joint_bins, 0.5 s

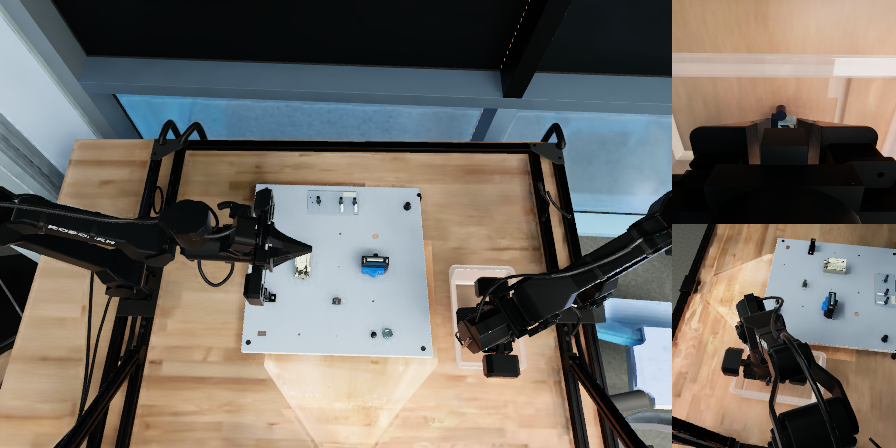R joints 27 79 36 -43 2 26, 188 88 25, 9 0 -100, -1 100 0, 22. Camera 472 302 1004, 2 -42 -91, -100 -3 -1

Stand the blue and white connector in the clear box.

128 133 123 138 128 128 0
